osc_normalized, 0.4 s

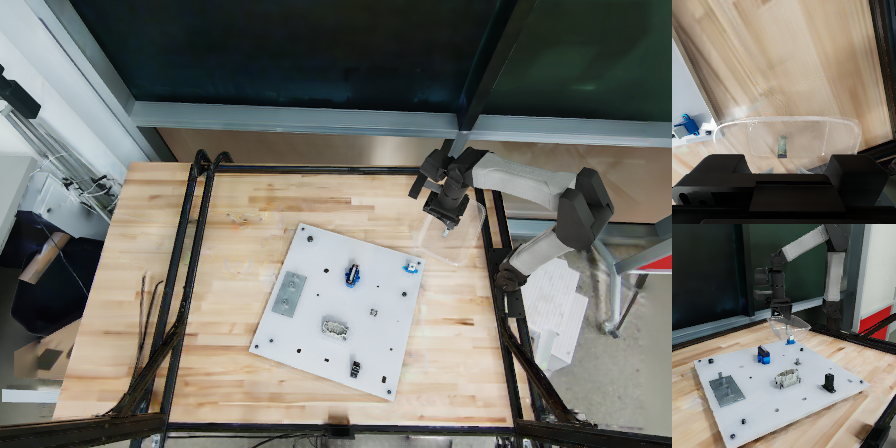R 147 -152 87, -1 1 -100, -47 -88 -1, 36. Camera 480 295 1012, 0 -42 -91, -100 -2 1

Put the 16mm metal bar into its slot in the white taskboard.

[0.000, 0.020, -0.127, 0.003, 0.005, 0.018, 0.02]
